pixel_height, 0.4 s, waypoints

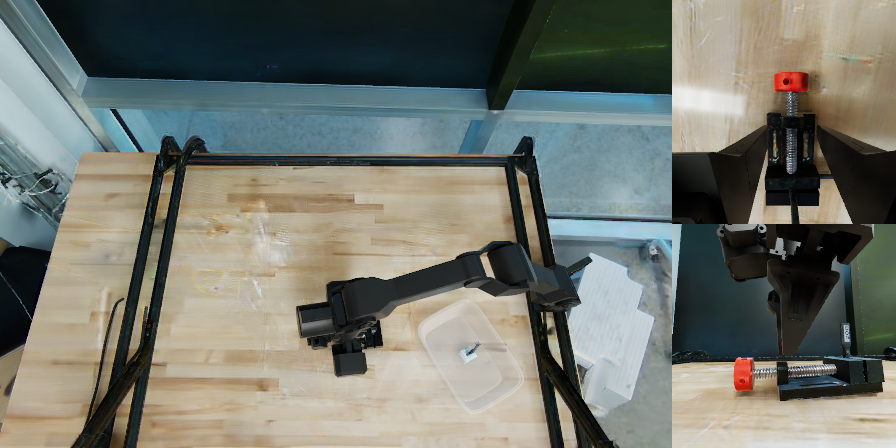R 7 993 208, -14 99 -2, -11 0 99, 44. Camera 1045, 0 90 43, 100 0 0

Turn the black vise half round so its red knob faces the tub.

R340337032500499500495
